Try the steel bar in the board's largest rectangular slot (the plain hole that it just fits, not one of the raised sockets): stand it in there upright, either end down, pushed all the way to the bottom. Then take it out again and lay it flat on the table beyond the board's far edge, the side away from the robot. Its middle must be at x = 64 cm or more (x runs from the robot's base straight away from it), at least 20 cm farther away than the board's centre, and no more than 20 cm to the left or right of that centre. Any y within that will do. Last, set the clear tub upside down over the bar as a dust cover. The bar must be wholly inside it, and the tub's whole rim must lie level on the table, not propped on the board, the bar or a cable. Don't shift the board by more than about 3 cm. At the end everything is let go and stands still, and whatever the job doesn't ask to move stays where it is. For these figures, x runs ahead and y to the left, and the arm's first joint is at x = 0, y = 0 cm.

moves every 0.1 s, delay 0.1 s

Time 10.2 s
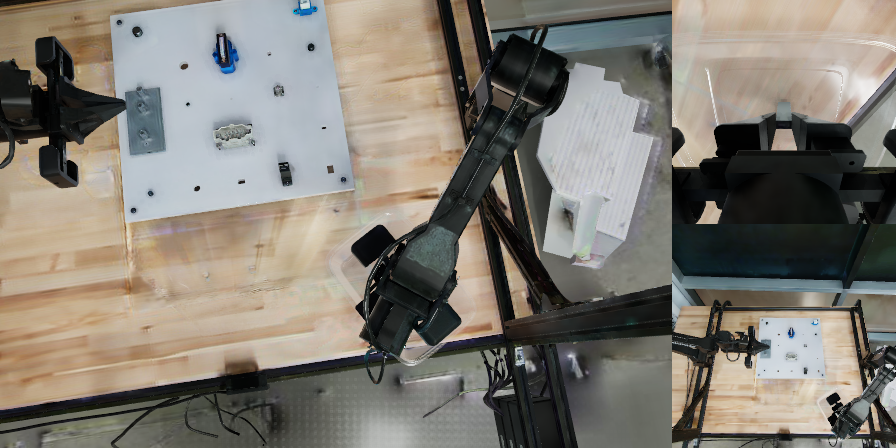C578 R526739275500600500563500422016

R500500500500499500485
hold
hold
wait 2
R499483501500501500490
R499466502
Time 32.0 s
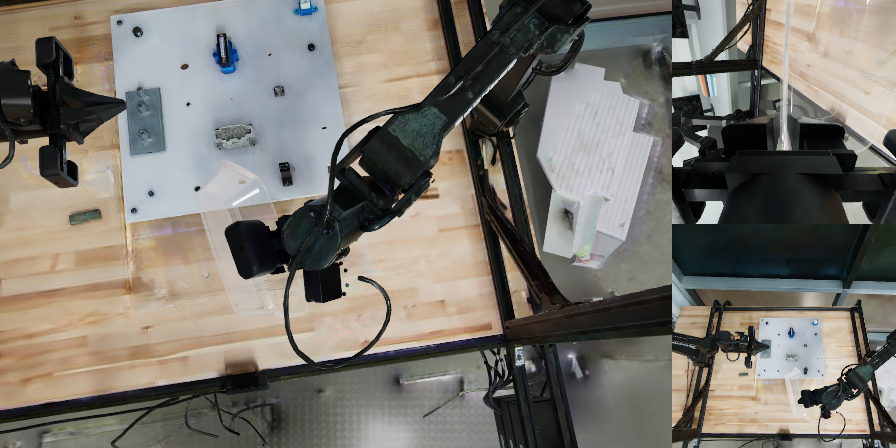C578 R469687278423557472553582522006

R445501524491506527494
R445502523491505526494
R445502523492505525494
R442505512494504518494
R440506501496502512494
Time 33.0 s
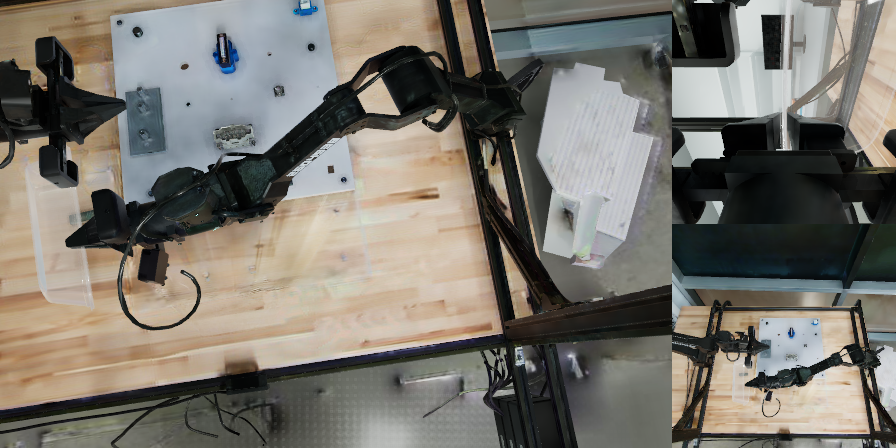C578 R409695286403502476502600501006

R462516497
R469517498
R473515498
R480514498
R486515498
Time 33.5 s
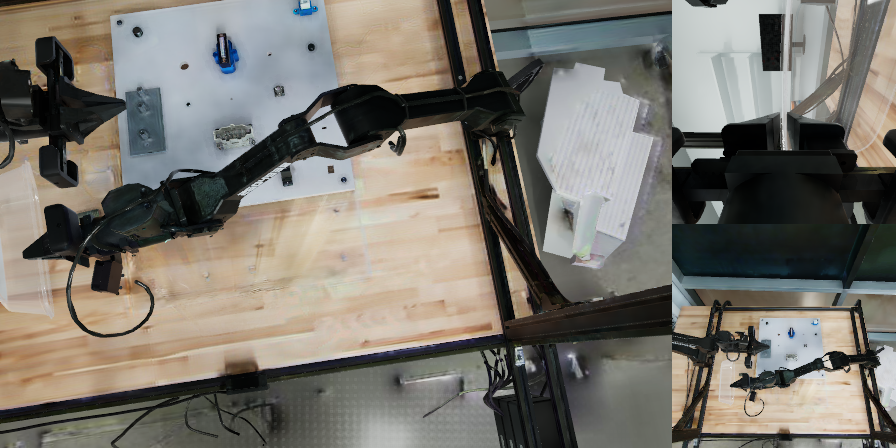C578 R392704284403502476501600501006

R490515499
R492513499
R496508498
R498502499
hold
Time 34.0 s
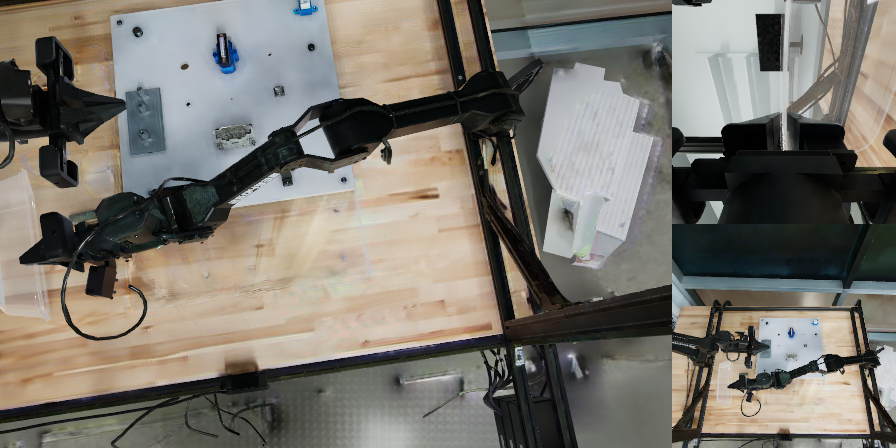C578 R388711283403501475501600501006

hold
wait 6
R507503502501500498508
R514507504501500496500
R517511504501500494500
R517512504502500493500
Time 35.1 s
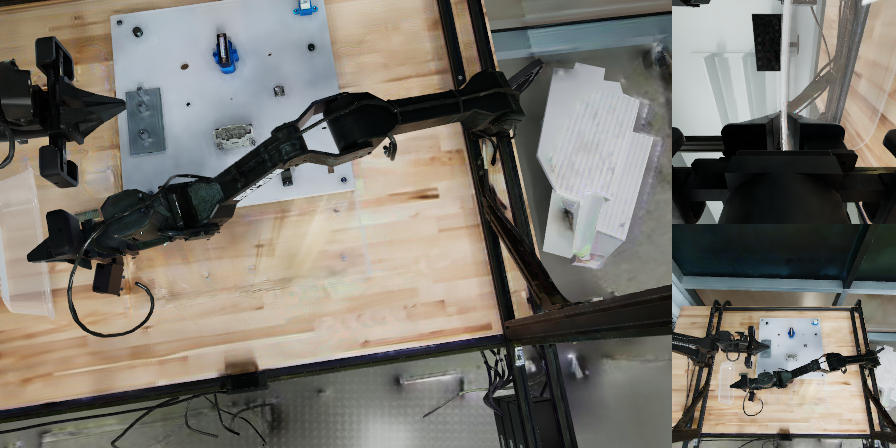C578 R391712284403505475504600502007

R516513504502500493500
R515513504502500493500
R509512502501500494500
R508513501502500494508
R508514502502500493500
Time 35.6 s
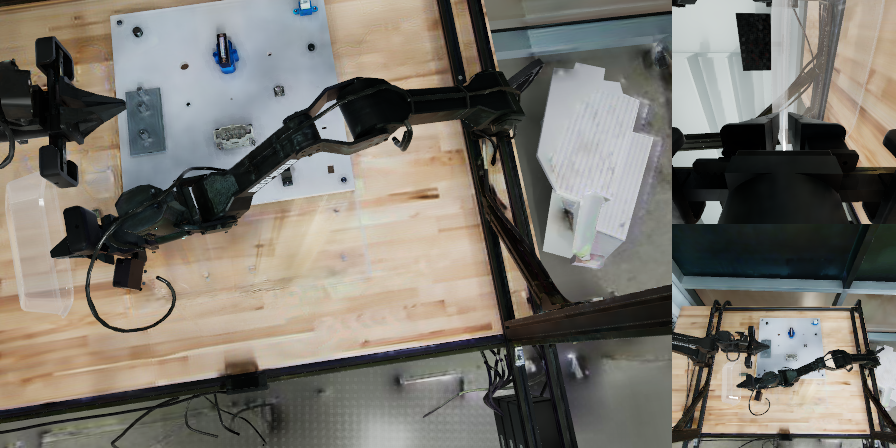C578 R398714286404513475513599504008

R508514502502500493500
R505513501501500495508
R501513501501500495500
R498513500502500495500
R497512499502500495500
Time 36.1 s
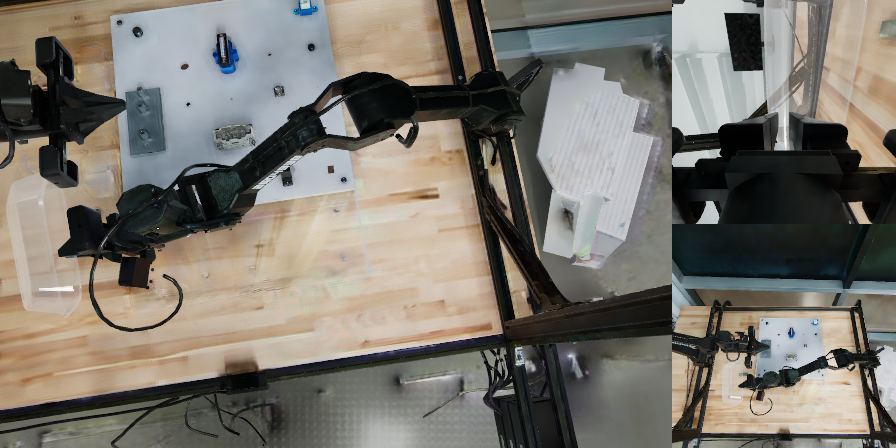C578 R400715286405519476519598506011

R497514498502500494500
R497516499502500494500
R498513500501500495508
R500514499501500496500
R501513500501500497500
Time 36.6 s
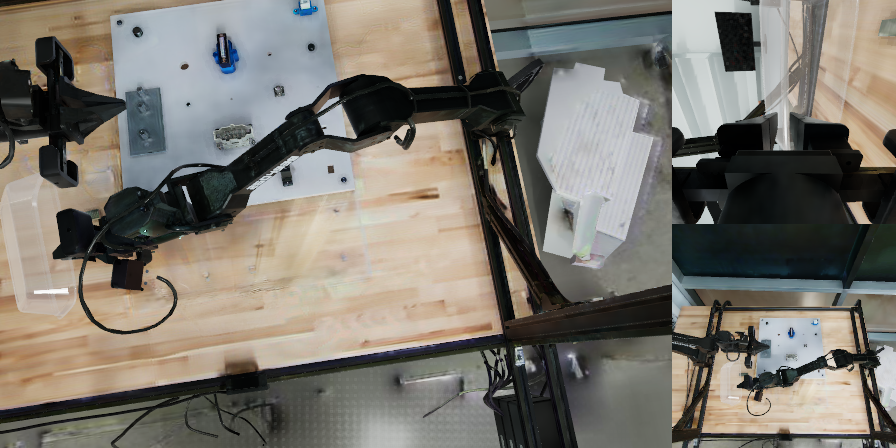C578 R398716286406524476523597507012

R501513500
R501512500501500498508
R501511501
R501508500
R501503500500500499508
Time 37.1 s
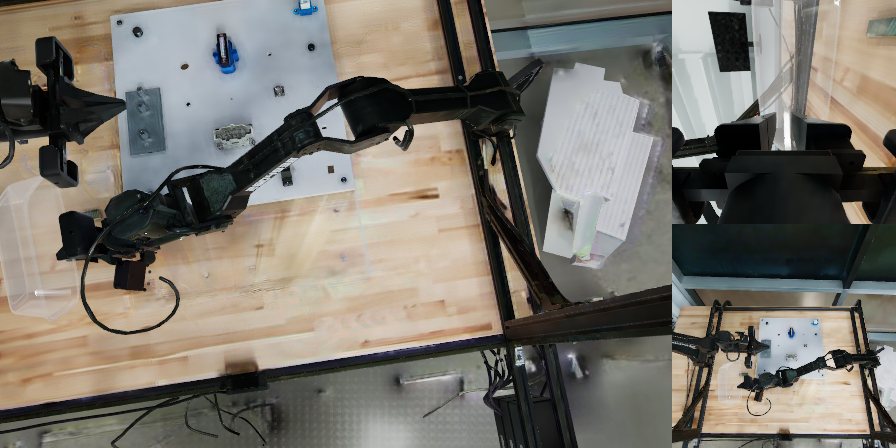C578 R399719286407527476525596508015

hold
hold
R500500500500500499540
R500499500500500498540
R500499500501500498540
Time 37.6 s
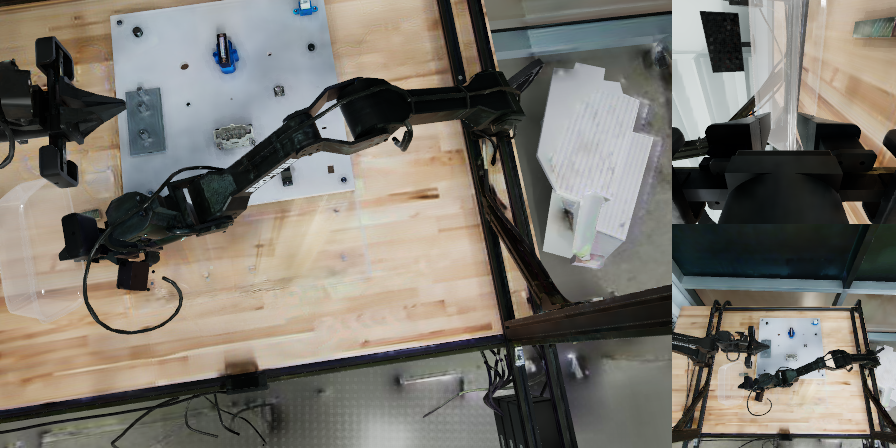C578 R399723286408530477529595509037

R500495499501500499533
R500496500501500498520
R501497500500500497508
R501496500
R500498500500500498500
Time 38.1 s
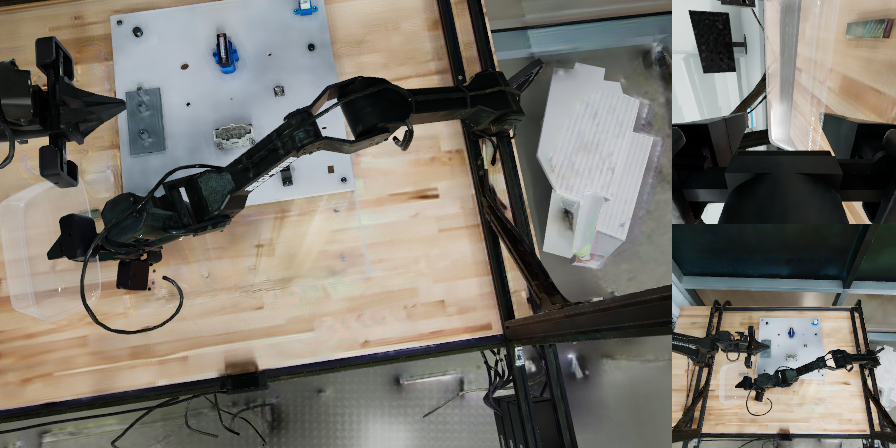C578 R400723286409535477533594510079

R501502500501500496500
R502506500502500494500
R503513500502500491500
R503516501502500490500
R502509501501500493500
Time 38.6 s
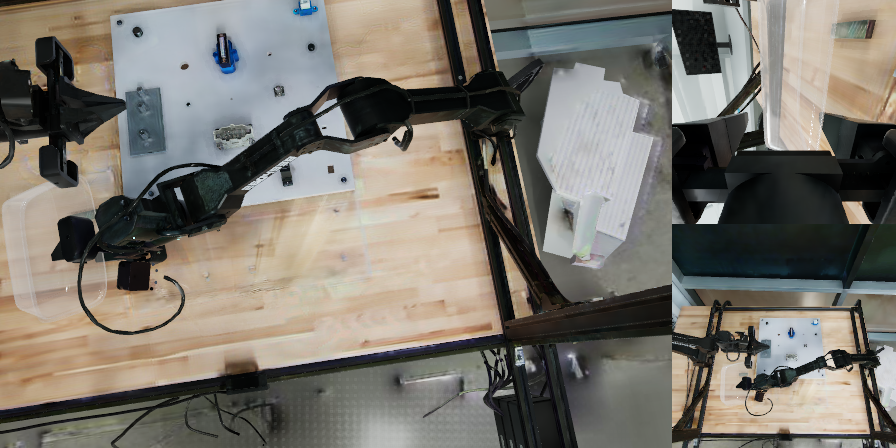C578 R401727287413544478542590513079

R503508501501500495500
R504508501501500496500
R504508500501500496500
R503505501
R503504500
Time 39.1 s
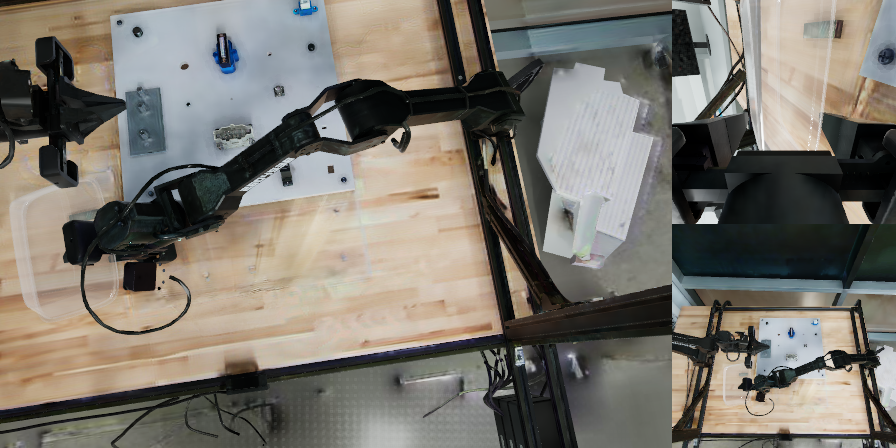C578 R403733287417553479550585515079

R503503501500500499500
R502502501
R502501501500500499500
R503503500
R502502501500500498500
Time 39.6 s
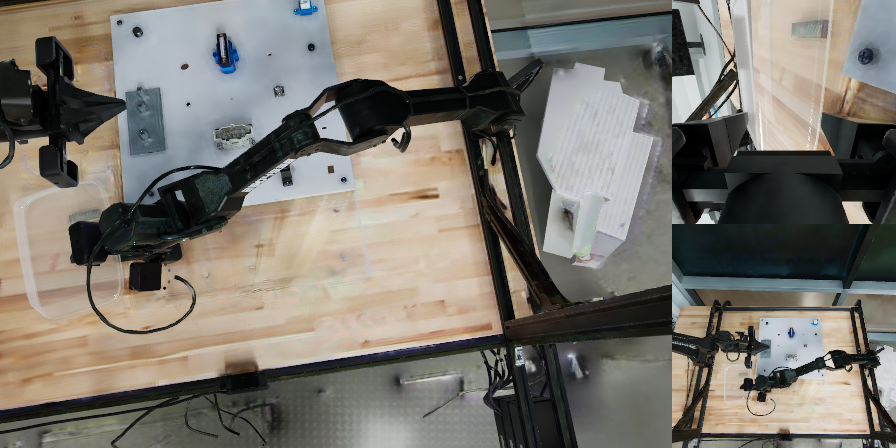C578 R405736288418554480552584515079

hold
R500497500
R500498499
R499498500
R499496499
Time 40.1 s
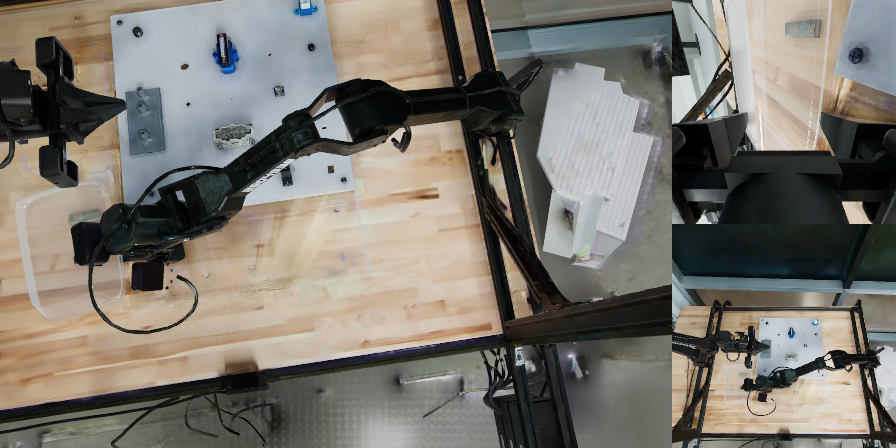C578 R405737288420556480554583515079

R500497499
hold
hold
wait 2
R511501504
R522501505
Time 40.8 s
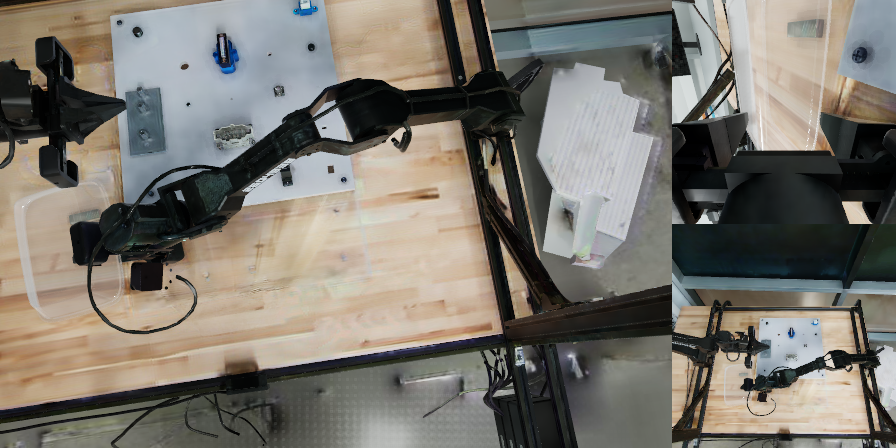C578 R406736288419556480554583515079

R530502509
R534501509
R526499507
R530487509499500504500
R538472509498500509500
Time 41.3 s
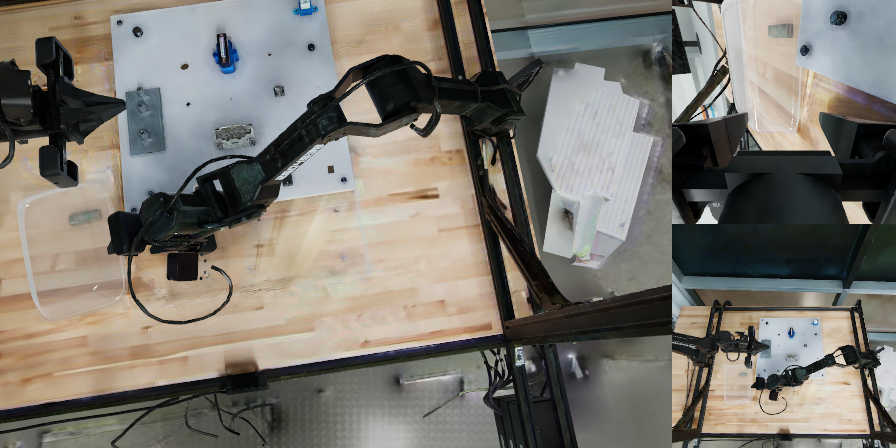C578 R420735292419555479553584515079

R543463512497501511500
R544463512497500510500
R526478507499500506500
R508493503
R500502501
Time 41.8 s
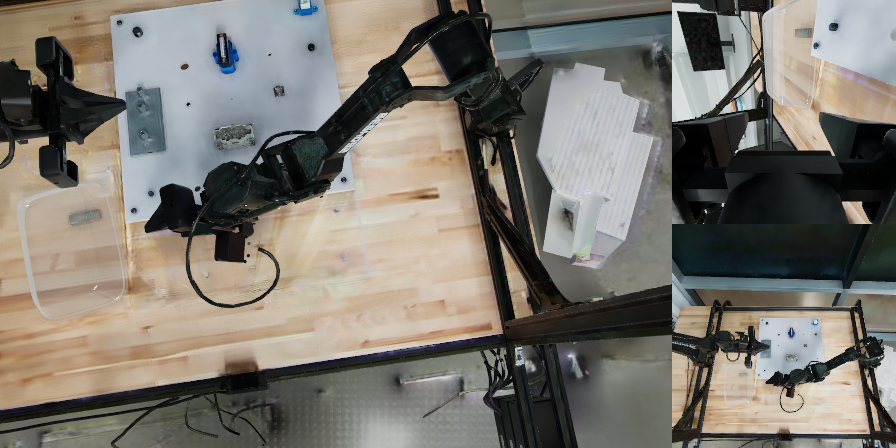C578 R436720296412541477540591511079

hold
hold
hold
hold
hold
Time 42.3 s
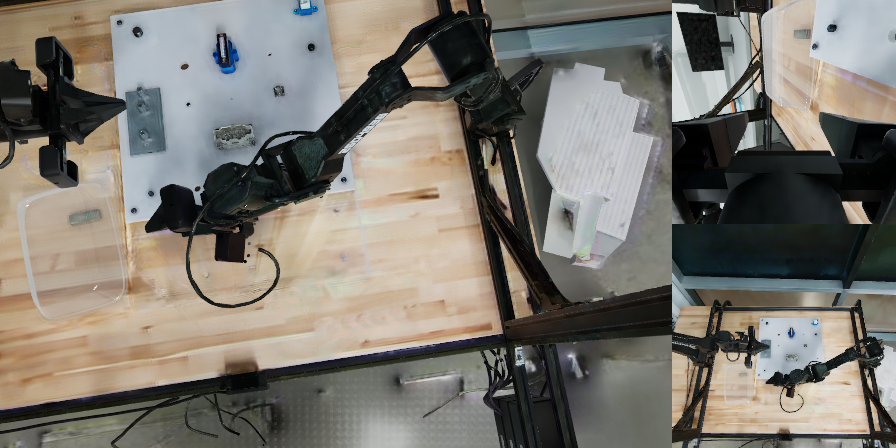C578 R436720296412542478540591512079

hold
hold
hold
hold
hold
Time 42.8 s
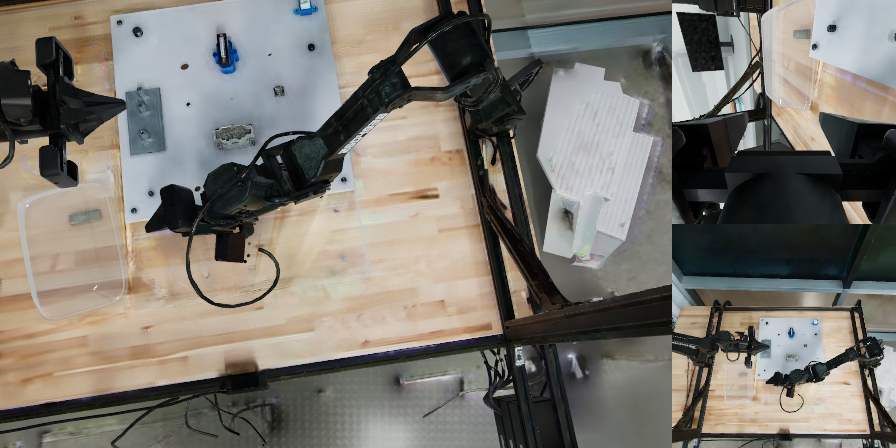C578 R436720296412542478540591512079

hold
hold
hold
hold
hold
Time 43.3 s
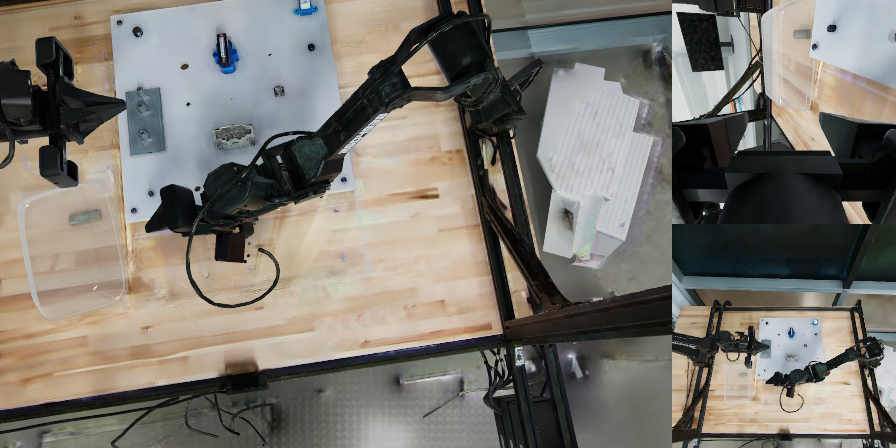C578 R436720296412542478540591512079

done
